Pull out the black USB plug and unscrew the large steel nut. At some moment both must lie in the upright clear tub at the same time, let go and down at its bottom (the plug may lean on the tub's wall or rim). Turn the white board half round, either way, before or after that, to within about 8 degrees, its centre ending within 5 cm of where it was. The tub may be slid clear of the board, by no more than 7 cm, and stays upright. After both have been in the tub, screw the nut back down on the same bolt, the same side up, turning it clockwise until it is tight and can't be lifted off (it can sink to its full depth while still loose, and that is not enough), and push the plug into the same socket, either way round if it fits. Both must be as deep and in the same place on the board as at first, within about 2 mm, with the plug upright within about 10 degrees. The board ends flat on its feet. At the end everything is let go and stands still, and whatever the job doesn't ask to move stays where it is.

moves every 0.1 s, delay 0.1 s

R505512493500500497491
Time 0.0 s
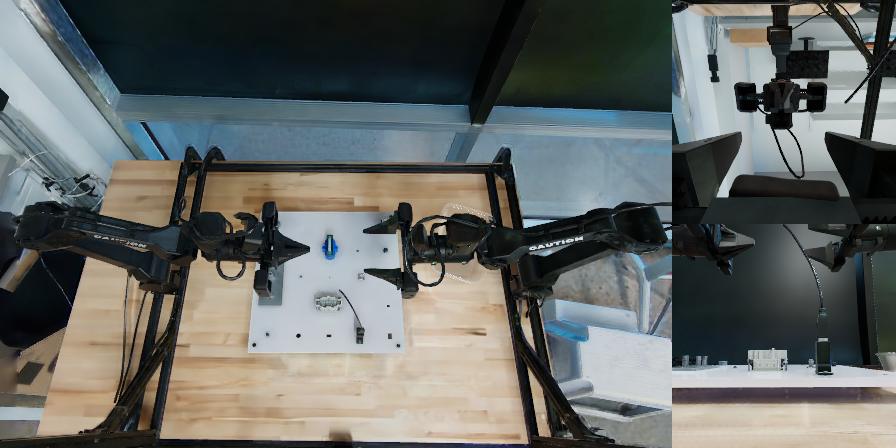C565 R513690322400505501499499400080

R511524486500500494490
R512529484500500493494
R512529485500500494490
R513528484500501494490
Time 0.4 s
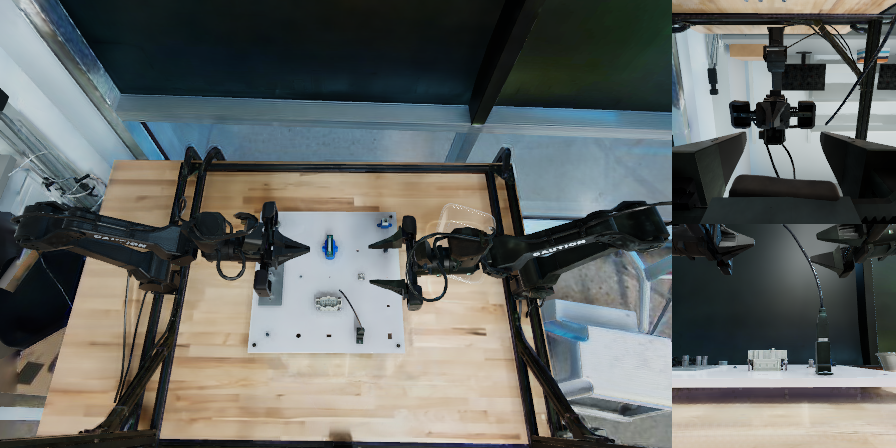C565 R516699317401512501499500400069

R512527485500501494494
R512528484501500493490
R512529484501500493490
R511527485500500493494
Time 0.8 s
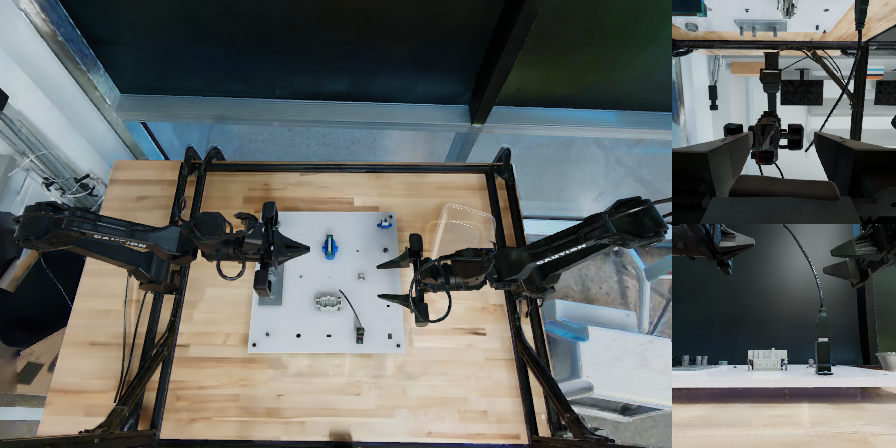C565 R521710310402521502498501400056

R508528484500500493490
R505530482500501493491
R504524485500500494494
R499523485500500494494
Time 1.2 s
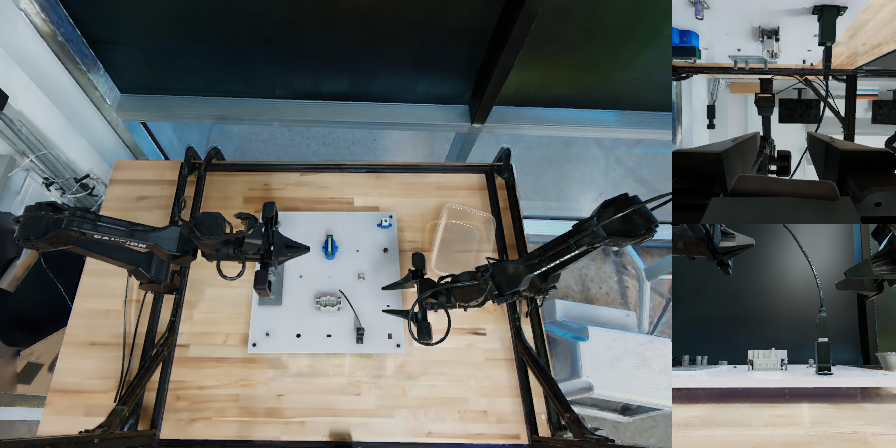C565 R524721304405530503498502400044

R494525484500500494494
R492525482500500494500
R495515490500500497500
R494511491500500497495
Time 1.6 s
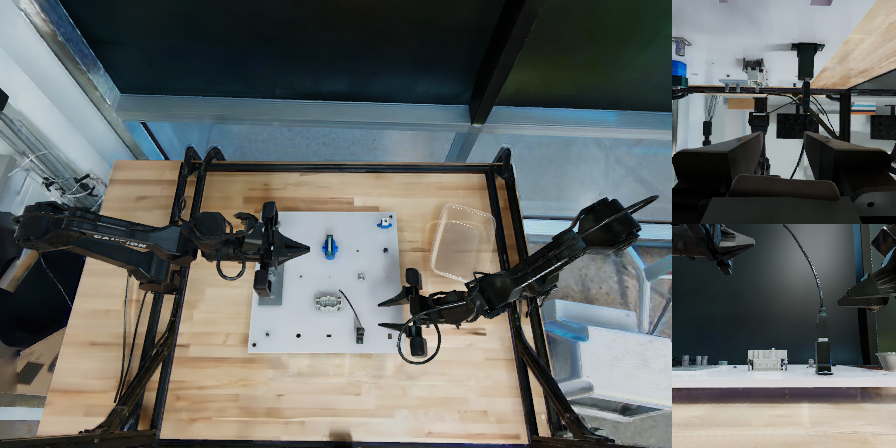C565 R523730298407537502498502400039

R493512492500500497495
R493511492500500497500
R495509493
R496507494500500498500
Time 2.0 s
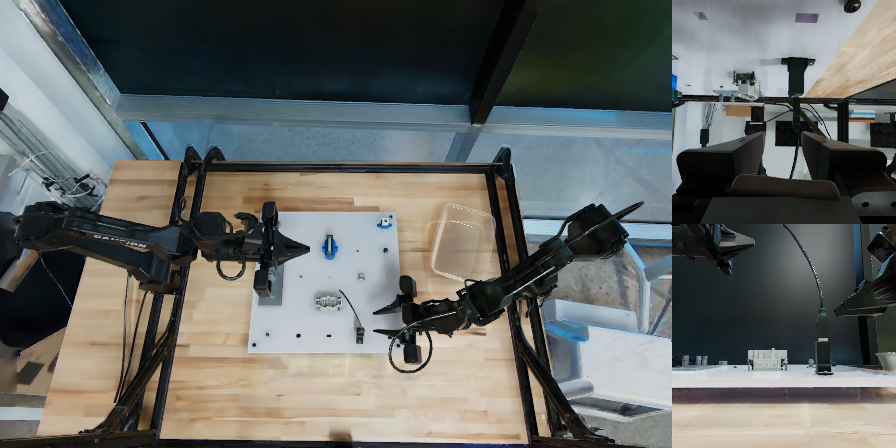C565 R520735295409541503498502400034

R496507495
R496505496
R497505496500500499500
R497504496
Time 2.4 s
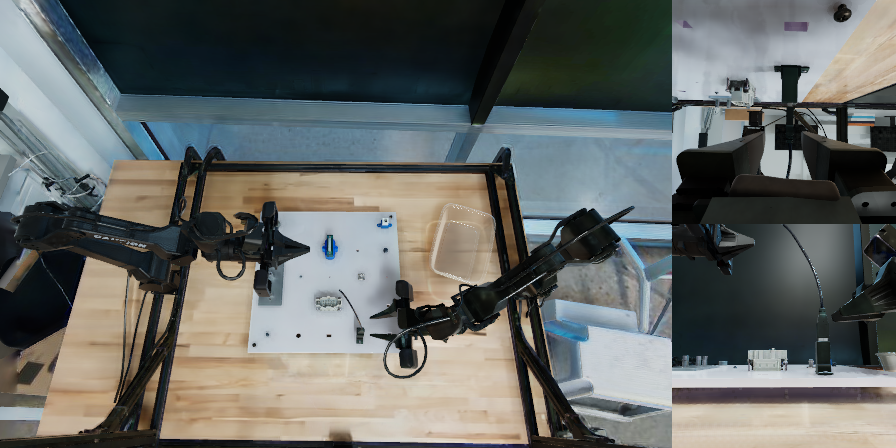C565 R518737293409542503498502400034

R498504497499500498500
R499504497
R499501499
hold
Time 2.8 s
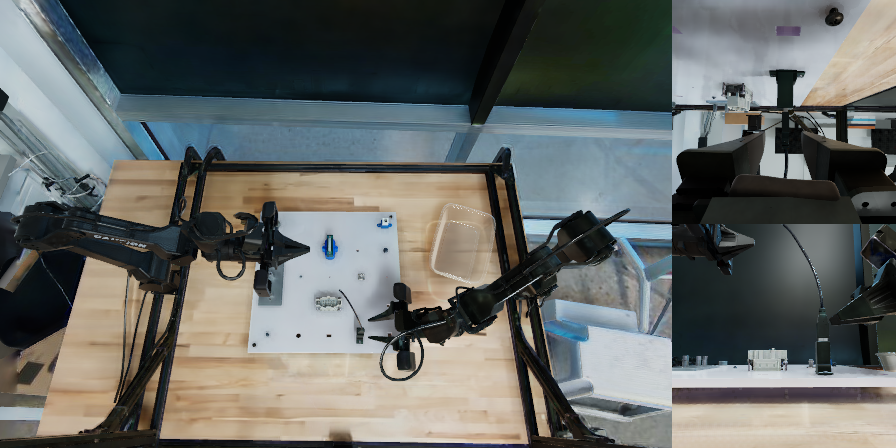C565 R518739292410544503498501400034

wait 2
R495503499
R491506499
R490506500
R494503500
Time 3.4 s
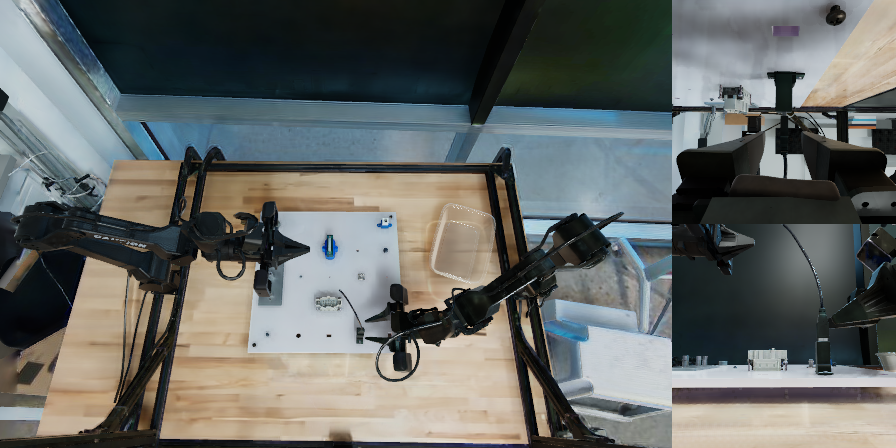C565 R515740292410544503497501400034

R495502499
R495503498
R495505499
R495503500
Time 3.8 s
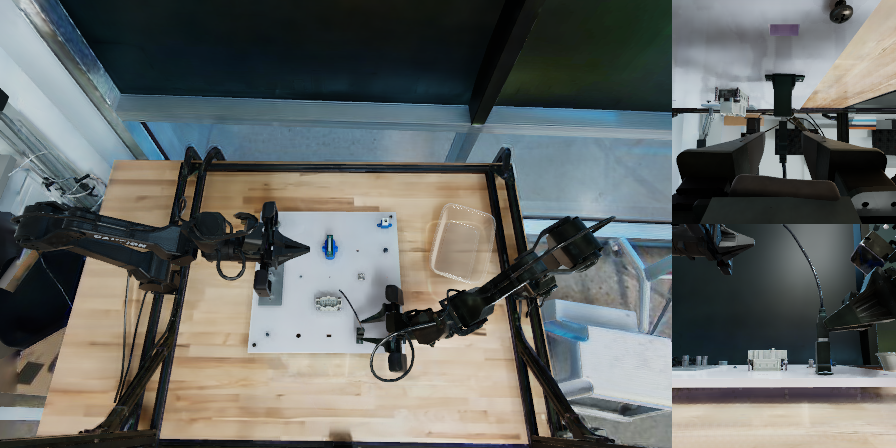C565 R513741292410544503498501400034

R494503500
R495503499
R497502499501500500465
R499501500501500500465
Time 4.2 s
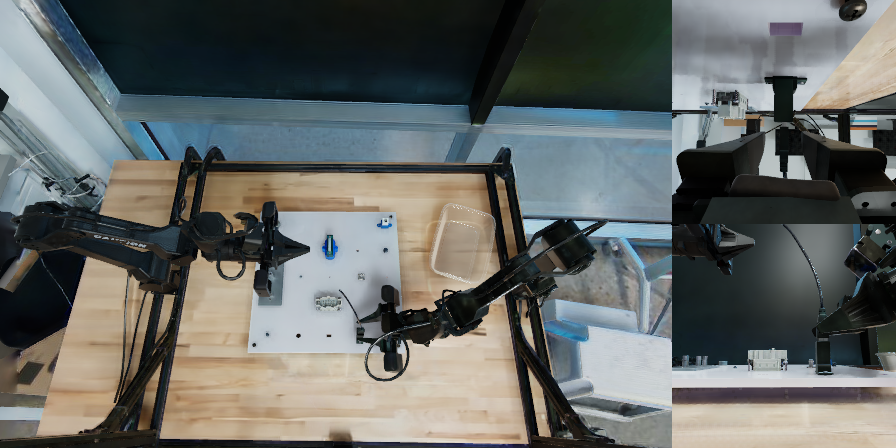C565 R511742292410544503497501400028

R500500500500500500478
R500500500500500500493
R500500499500500500493
R500500499500499500493
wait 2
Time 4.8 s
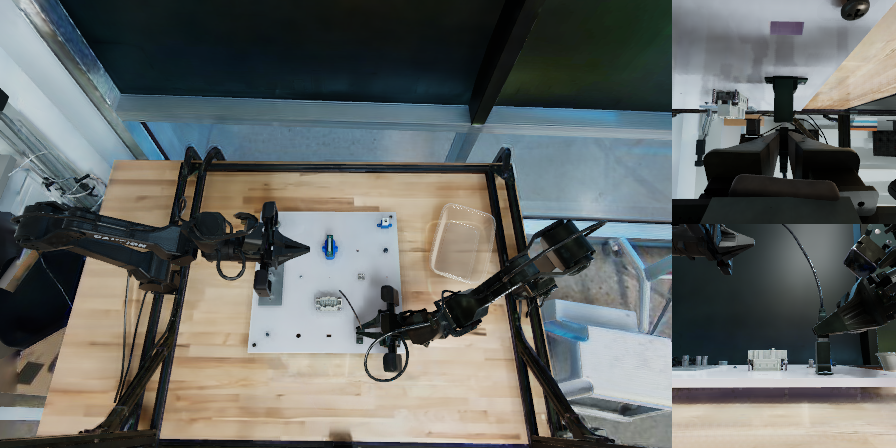C565 R511742292410544503498501400007

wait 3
R500499500
R500497500
R500497500
R499496499
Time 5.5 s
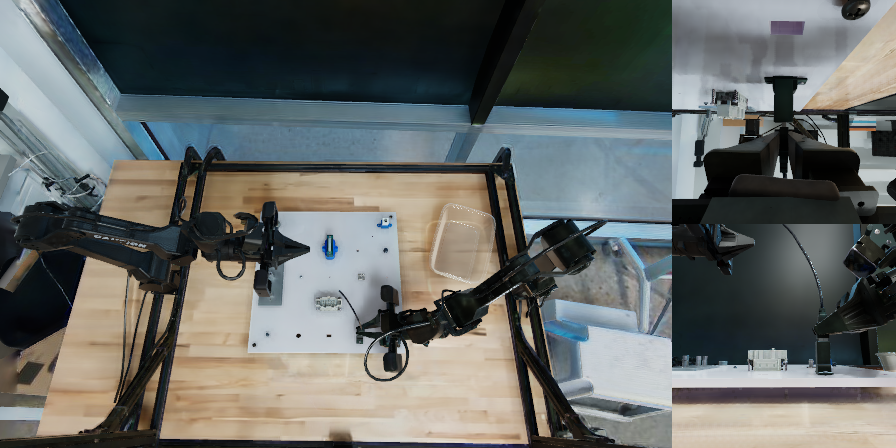C565 R511742292410544502498501400007

R499496499
R499496499
R499496500
R500496500
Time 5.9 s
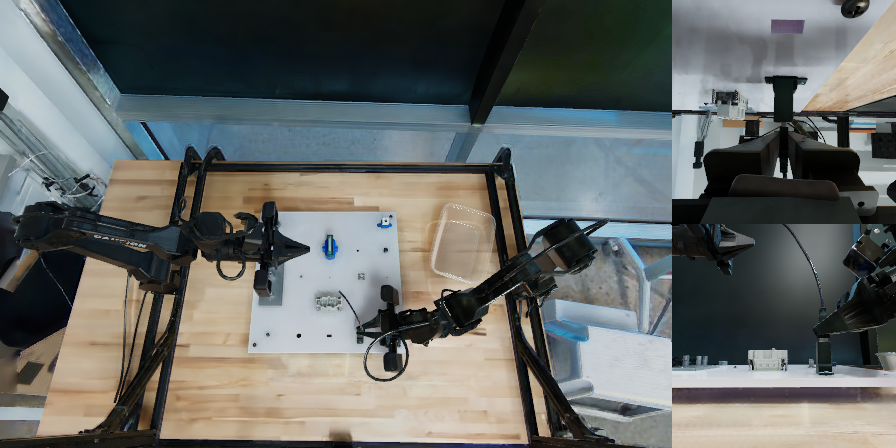C565 R511742292411545502498502400007

R500496499
R499496499
R499496499
R498495499
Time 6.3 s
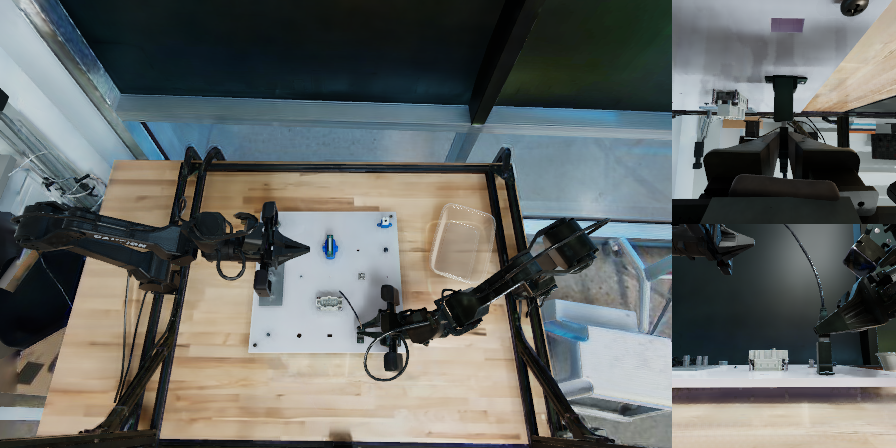C565 R511742292411546502498502400007

R498495499
R499495499
R499495499
R499495499
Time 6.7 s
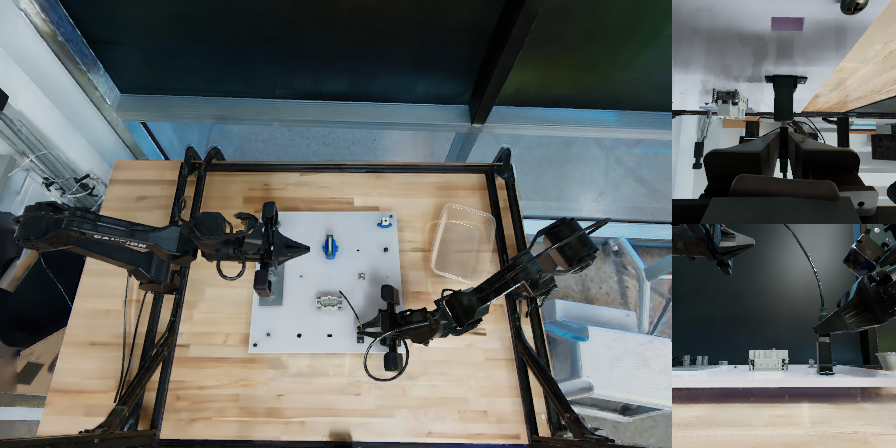C565 R511742292411546503498502400007

R498494499
R498494500
R499494499
R498495499
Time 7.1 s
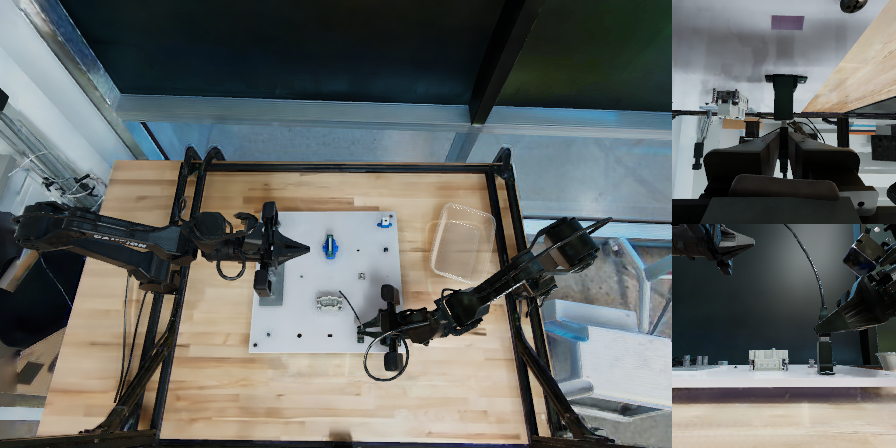C565 R512742292411546503498502400007

R498494499
R498494499
R498493499
R498493499
R498493499
R498492499
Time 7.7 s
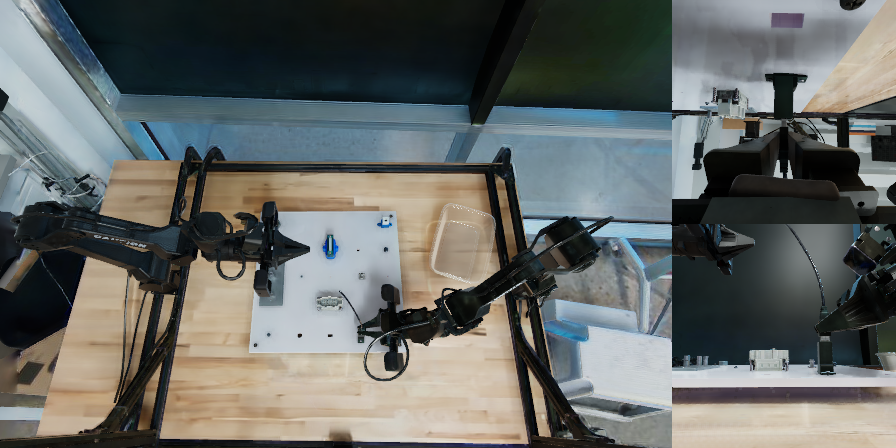C565 R512742292412547503498502400007

R499492499
R498491499
R498488499
R498486499
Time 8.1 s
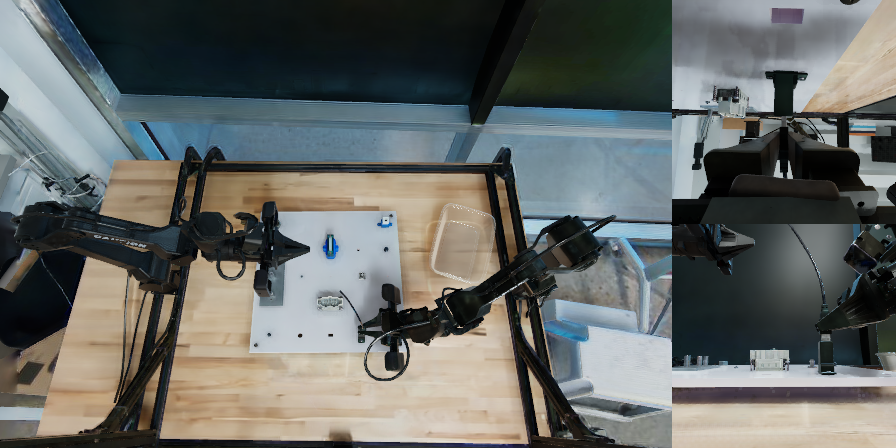C565 R512741293412547503498503400007

R498482499
R498480498
R500492500
R499497500
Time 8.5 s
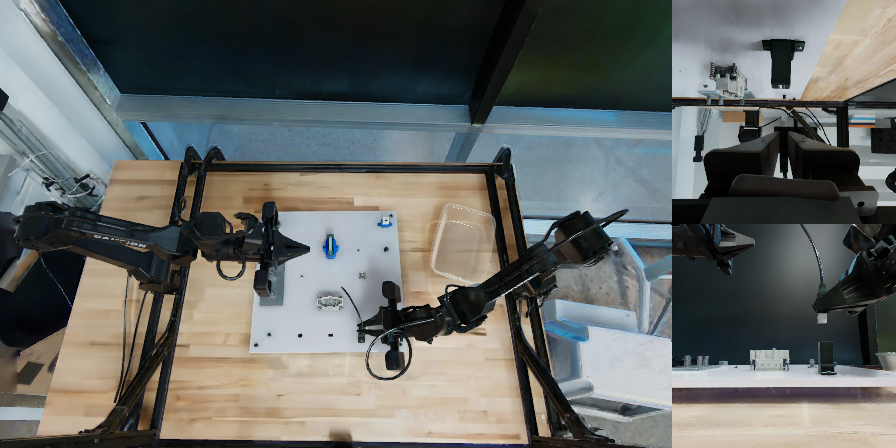C565 R511734292410544502498501400007

hold
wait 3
R510499510497507498493
R520499519493514495493
R525499523491517494493
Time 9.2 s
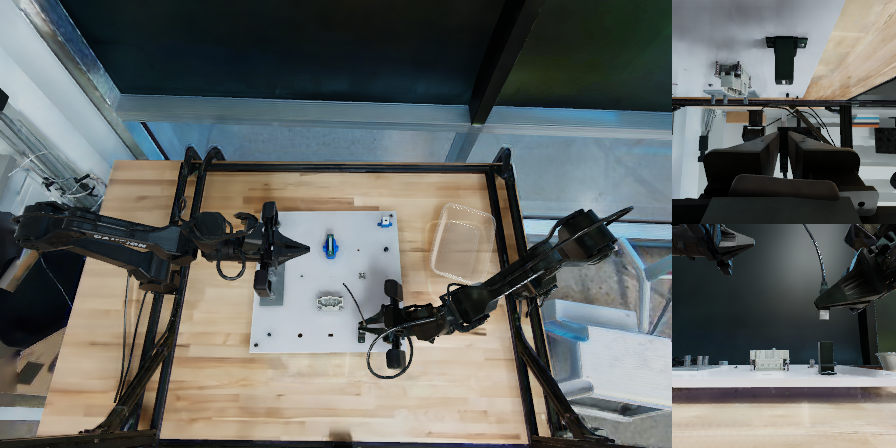C565 R513733294411546506493499400007

R525499523491517494493
R525499523491516494493
R525499524492517494493
R525500523492517494493
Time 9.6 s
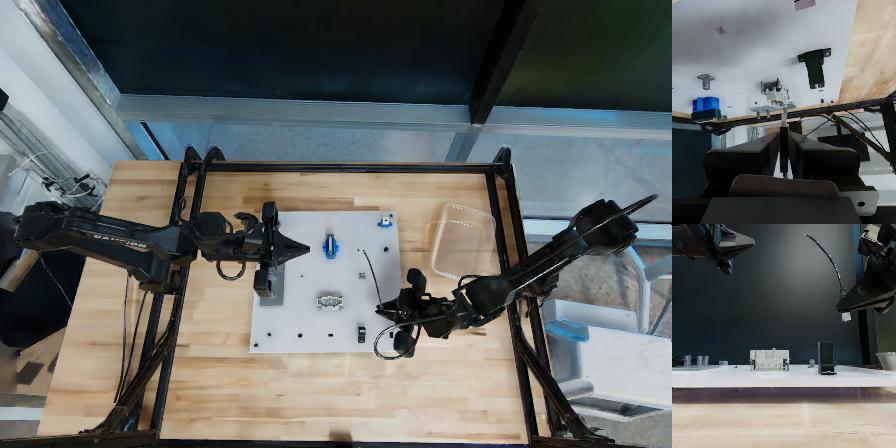C565 R523732303418554520469489406007

R525500523492517494493
R525500523491516495493
R525501523491517495493
R526503523491517494493
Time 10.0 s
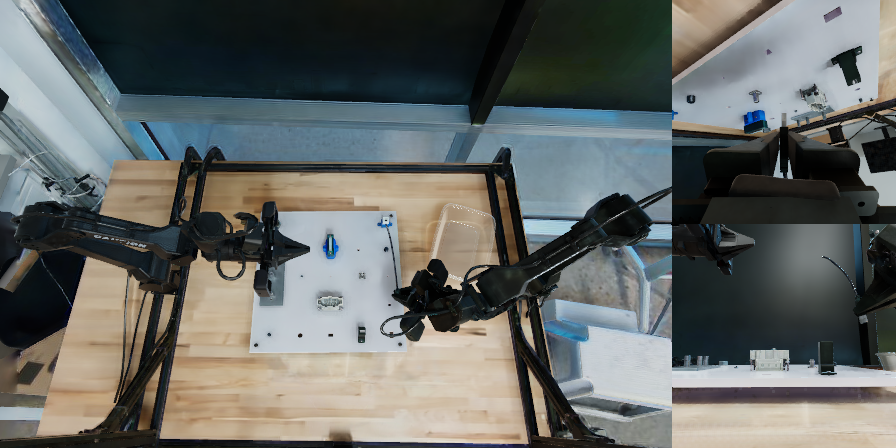C565 R534732312429562532447482417007

R525503523492517494493
R525503522492516494493
R525504522491516494493
R525504522491516495493
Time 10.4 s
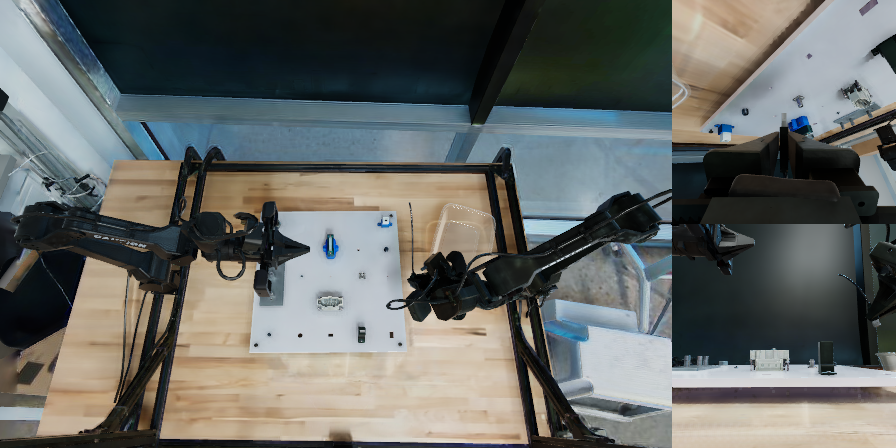C565 R544733321442571540428478434007

R525505522492517495493
R525505522492517494493
R525504522491517494493
R525504522491516494493
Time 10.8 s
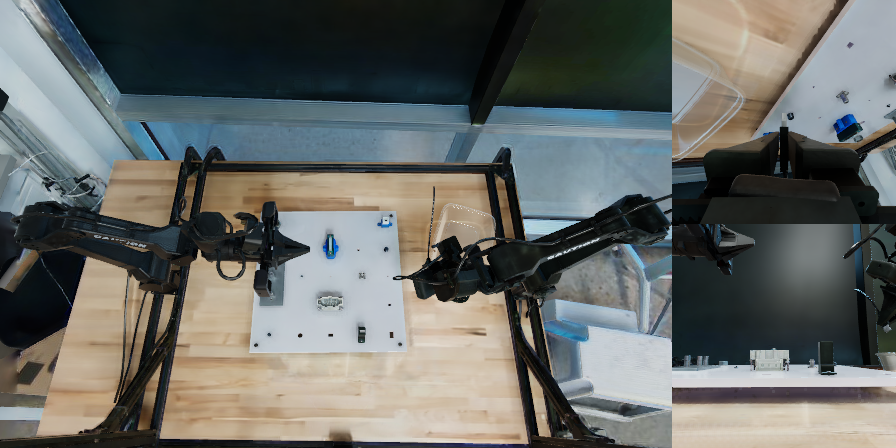C565 R554734330458580543413477456007

R526504522491517495493
R526505522492517494493
R525505521492516494493
R525504522492516494493
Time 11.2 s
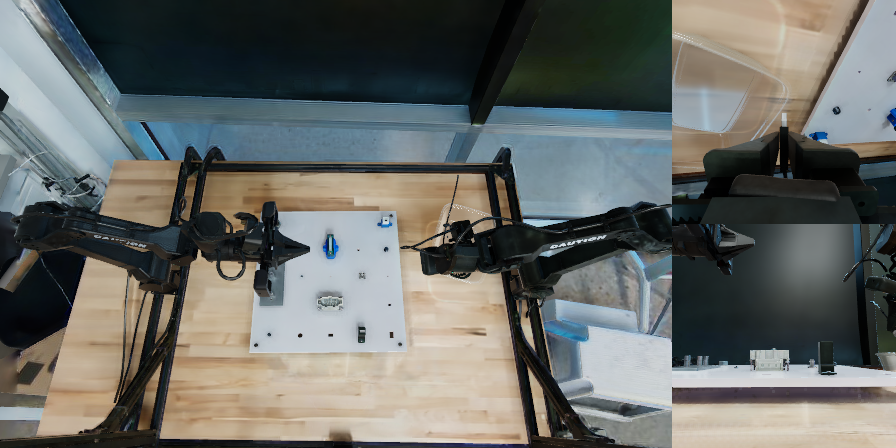C565 R565736338474588541404481481007

R525504521491516495493
R524505521491517495493
R524506520492517494493
R523508519492515494493
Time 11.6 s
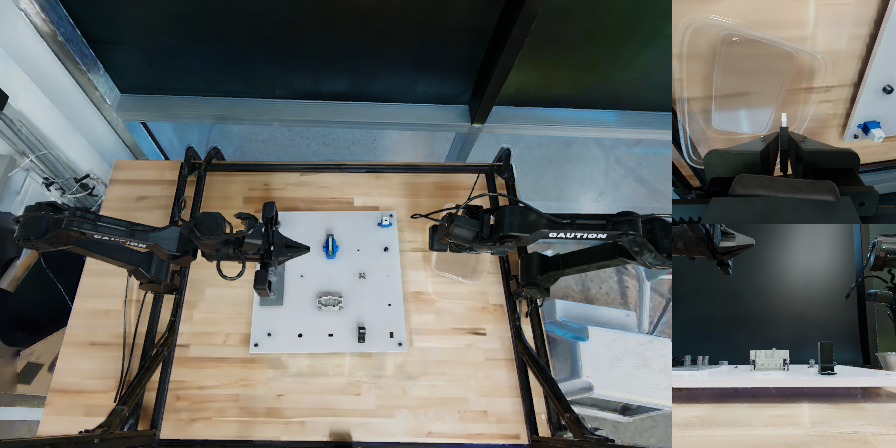C565 R575737346490593534401487506007

R520508517493512496493
R516507514495510497493
R509504507497506498493
R507505505498505498493
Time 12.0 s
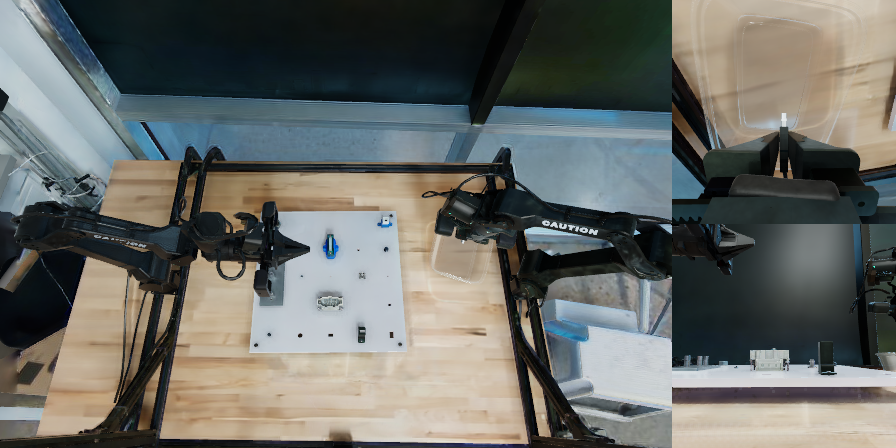C565 R582740352500596527403494522007

R507505506498505498493
R508505507497505498493
R507504505497504499493
R505503504498503499493
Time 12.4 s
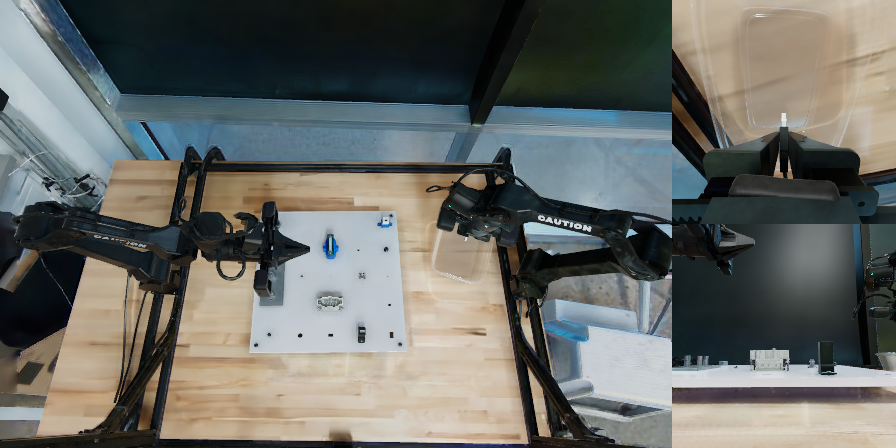C565 R585742354504597523404497529007

R505503503499503499493
R504503503499503499493
R504504504498503499493
R504503504498502499493
